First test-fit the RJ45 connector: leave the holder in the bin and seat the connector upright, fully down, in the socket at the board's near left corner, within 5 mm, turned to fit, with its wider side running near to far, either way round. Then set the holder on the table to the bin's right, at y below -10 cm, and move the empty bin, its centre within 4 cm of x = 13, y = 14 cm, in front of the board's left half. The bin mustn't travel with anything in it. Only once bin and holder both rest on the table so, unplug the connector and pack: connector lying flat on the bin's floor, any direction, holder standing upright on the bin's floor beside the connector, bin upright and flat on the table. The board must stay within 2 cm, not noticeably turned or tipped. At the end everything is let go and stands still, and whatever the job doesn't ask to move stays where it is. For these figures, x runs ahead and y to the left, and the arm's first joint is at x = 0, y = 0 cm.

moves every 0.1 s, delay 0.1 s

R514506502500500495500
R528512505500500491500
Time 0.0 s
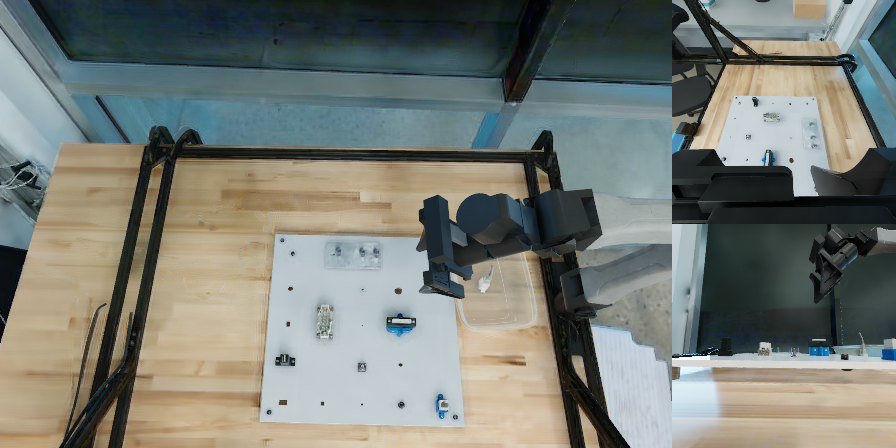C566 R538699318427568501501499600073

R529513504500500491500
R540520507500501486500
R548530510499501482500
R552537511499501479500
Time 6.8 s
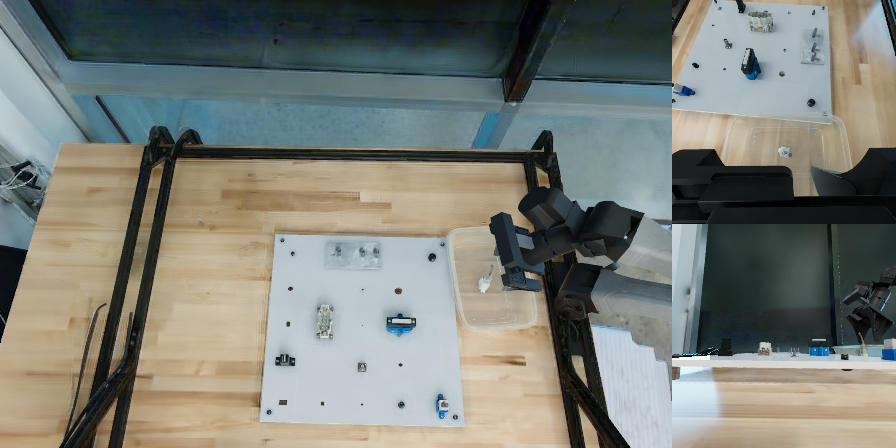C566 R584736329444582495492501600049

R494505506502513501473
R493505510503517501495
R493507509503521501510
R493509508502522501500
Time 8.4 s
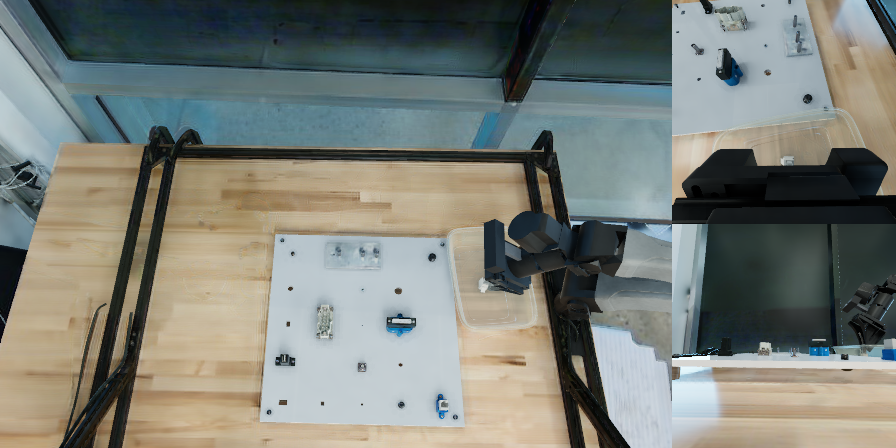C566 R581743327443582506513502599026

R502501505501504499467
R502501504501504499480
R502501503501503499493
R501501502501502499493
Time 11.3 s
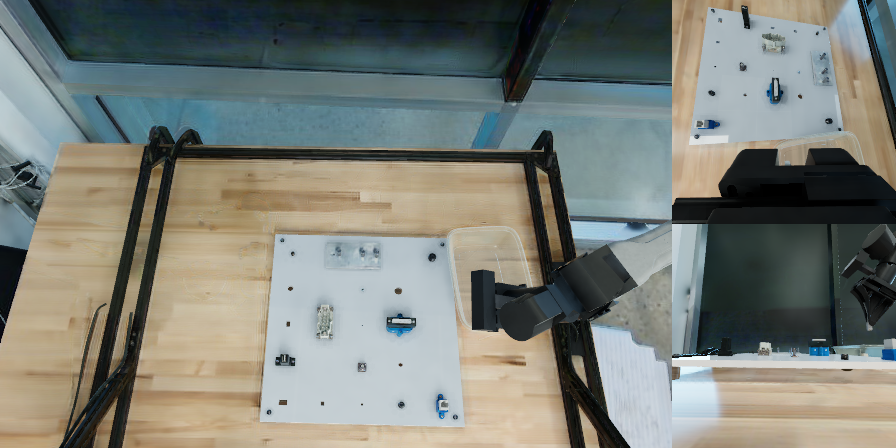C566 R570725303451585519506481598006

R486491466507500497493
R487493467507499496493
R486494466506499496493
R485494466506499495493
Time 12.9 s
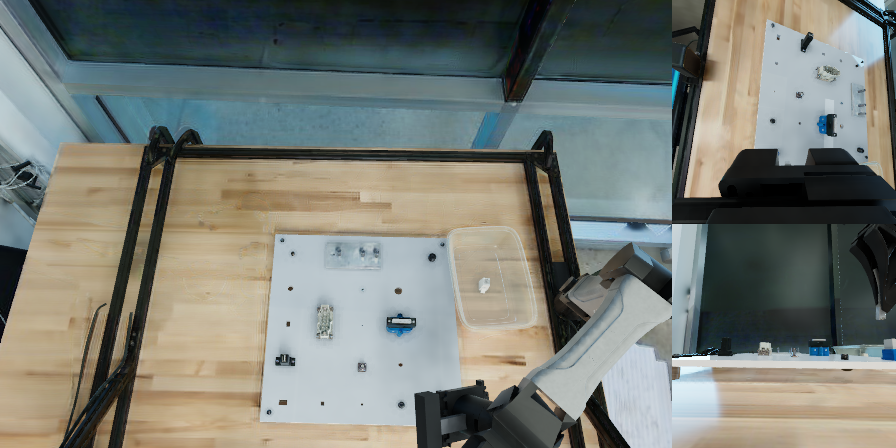C566 R550726269456586528496467594006

R503506495
R504509495
R504511495501499498493
R504513496
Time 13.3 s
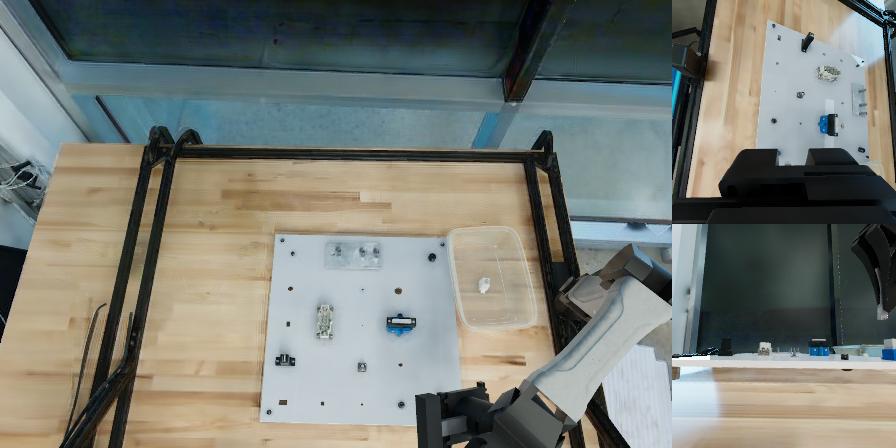C566 R551727269457586528496467594006

R503512495
R502509494
R501507494
R501506494
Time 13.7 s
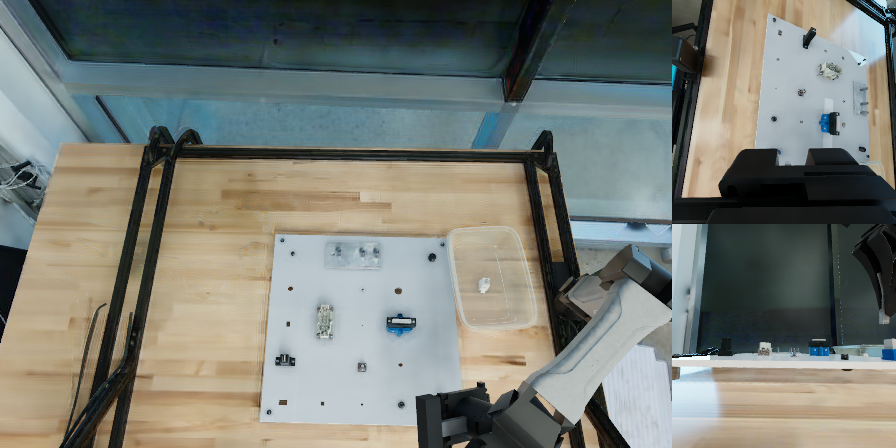C566 R551728269457586529495466594006

R501506495
R501506495
R501505495
R501504497
R500501498
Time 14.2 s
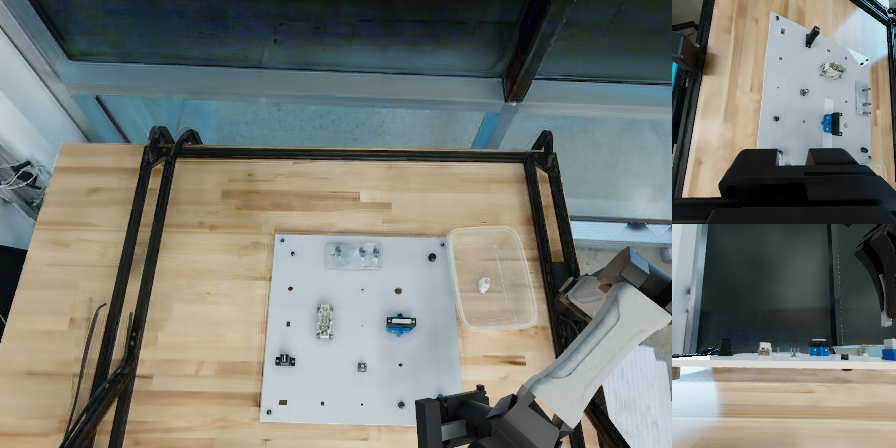C566 R552730268457586529495466594006

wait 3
R500502496
R500503494500501499493
R500504493
R499503493500500498493
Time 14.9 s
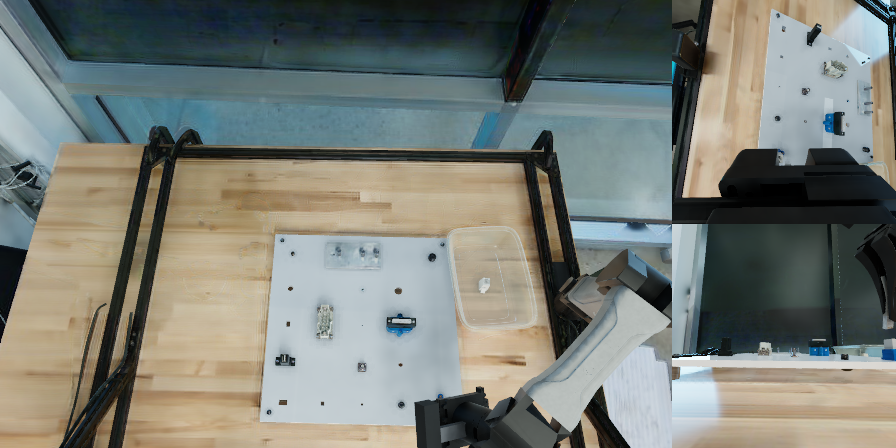C566 R552732267459586530495465593006

R499501495
R498500496499500499493
R499501496500500499493
R499501496
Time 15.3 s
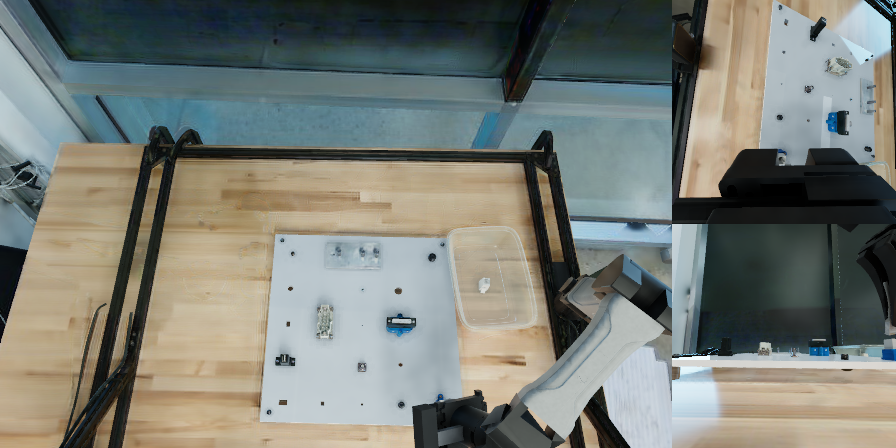C566 R552734267460586531495464593006

R499499496
R499496496
R498495496
R498495496
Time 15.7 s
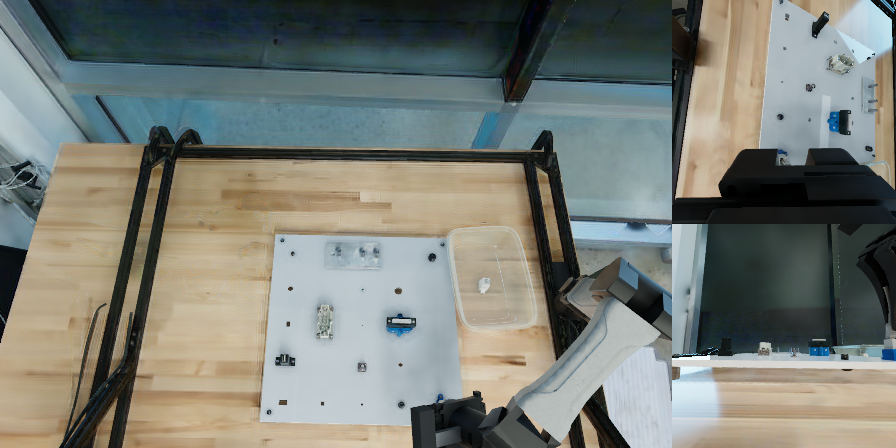C566 R552735267461586532495463593006

R498495496
R499495496
R500496497
R501498499
R502499501
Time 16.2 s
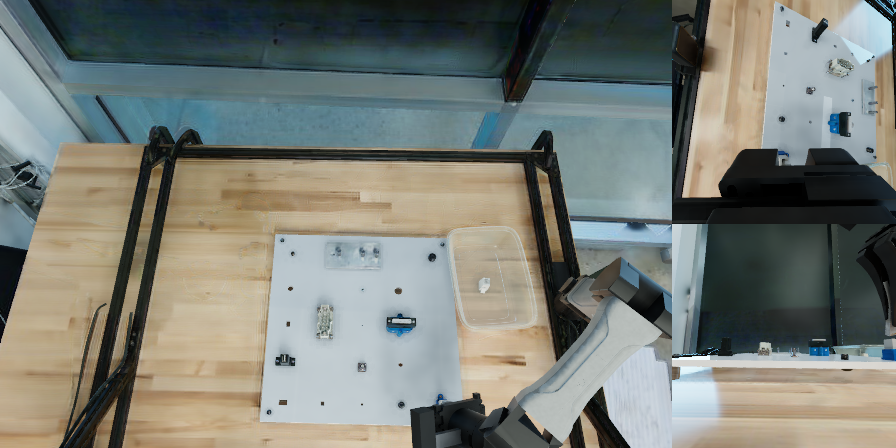C566 R551734266459586531495464593006

R502500501
R502500502
R502500502
R502500502
R502500502
R501500502
hold
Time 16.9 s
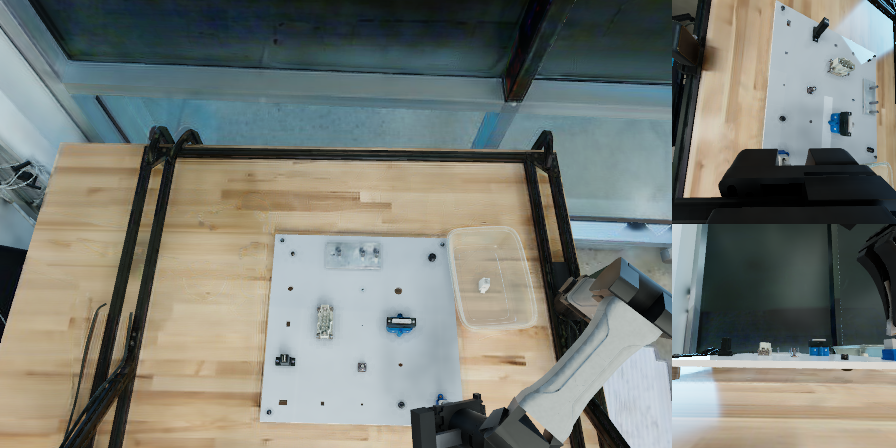C566 R551734266460586530495465593006

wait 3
R500501501500500499493
R500503501501500498493
R500505501
R500506500502500498493
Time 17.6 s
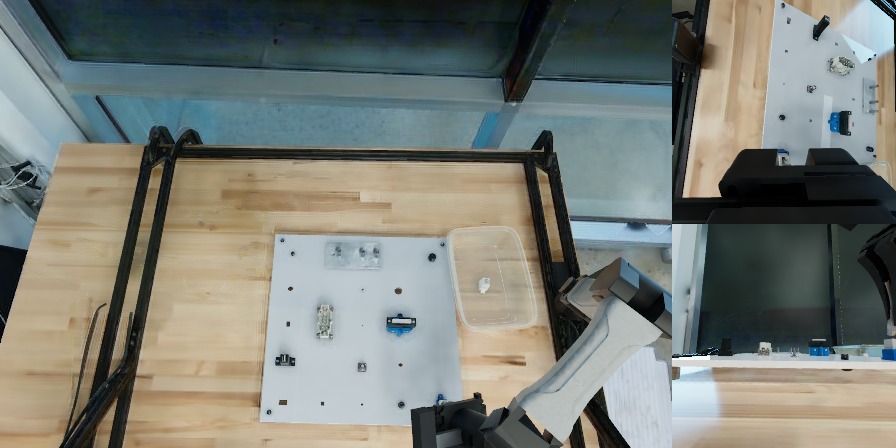C566 R552734266461587531494464593006

R500507500
R500508500502500498493
R500505500
R500504500
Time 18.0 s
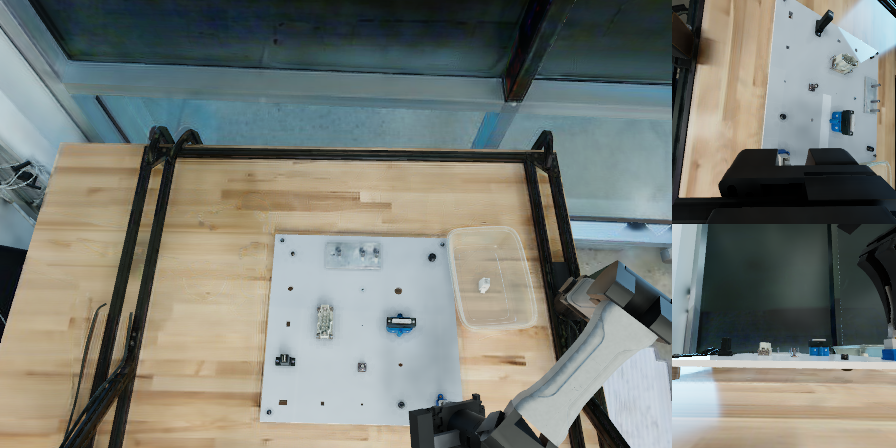C566 R552735266462587532494463593006

R500504500
R499504500
R500504500
R500504500
R500504500
R500503500
R500503500
R500503500
R500503500
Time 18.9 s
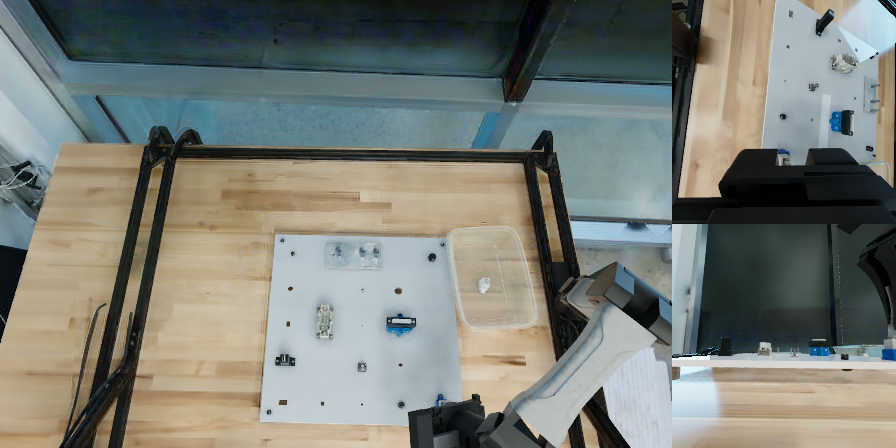C566 R552735266463587533493463592006

R500503500
R500503500
R500503500
R500503500
R499503496
R498503493
R497503490
R497502488
R499502489495502503493
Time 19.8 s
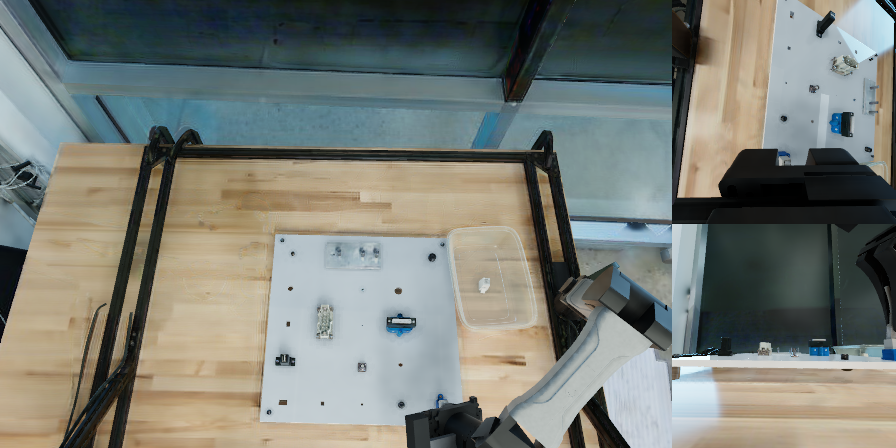C566 R551736266463586535493460591006

R499500489490503507493
R499501489486503510493
R499501489482504513493
R499501489481504513493
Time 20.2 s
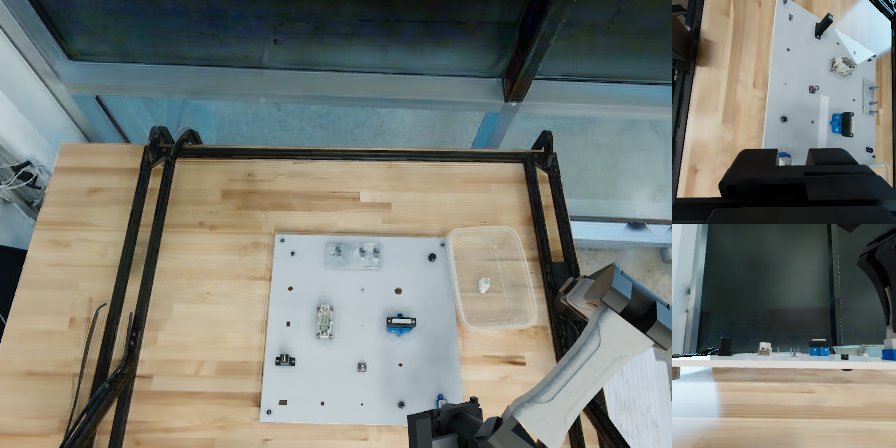C566 R551736266459585531496464593006

R498501488480504513493
R498502489481503512493
R499502490481502511493
R499502491481502511493
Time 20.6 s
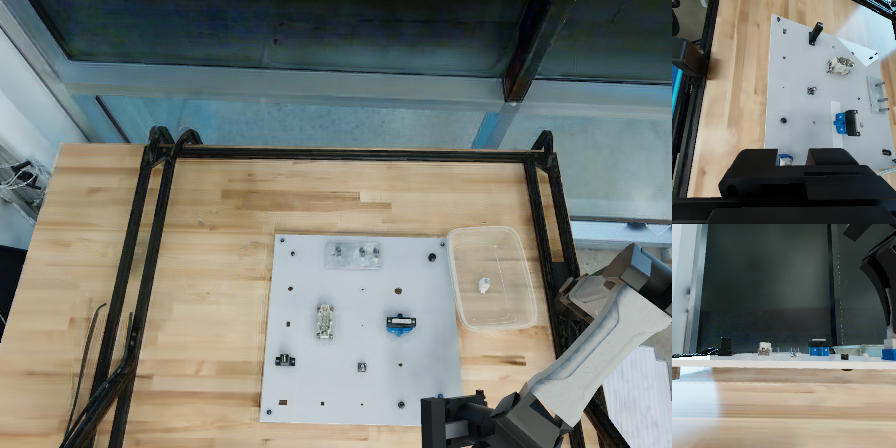C566 R551737266449583522501475597006

R499502492482502510493
R500503492482501510493
R501503492482500509493
R501503494483500508493
